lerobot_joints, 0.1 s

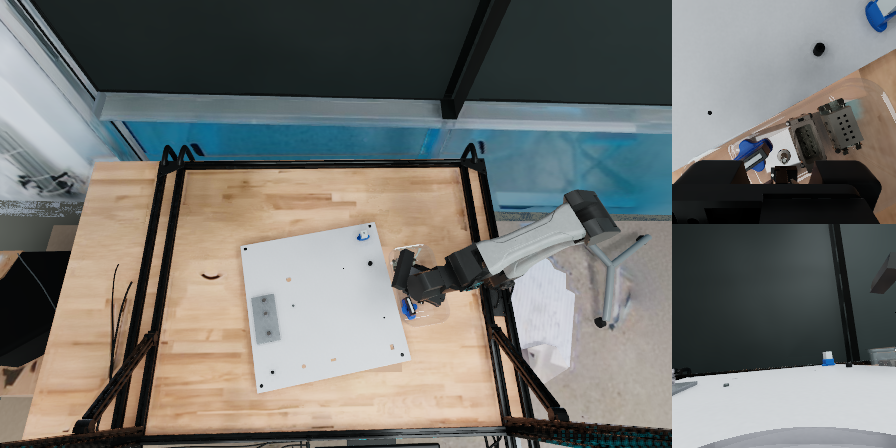R joints 17 70 39 -44 11 34, 194 51 42, 31 -11 -94, -32 -95 1, 20. Camera 451 302 1063, -2 -41 -91, -100 1 2
{"j1.pos": 17.5, "j2.pos": 69.9, "j3.pos": 39.1, "j4.pos": -43.7, "j5.pos": 11.4, "j6.pos": 34.3, "grip.pos": 27}

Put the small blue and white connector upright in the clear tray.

{"j1.pos": 11.8, "j2.pos": 68.1, "j3.pos": 49.5, "j4.pos": -53.7, "j5.pos": 9.5, "j6.pos": 27.0, "grip.pos": 50}
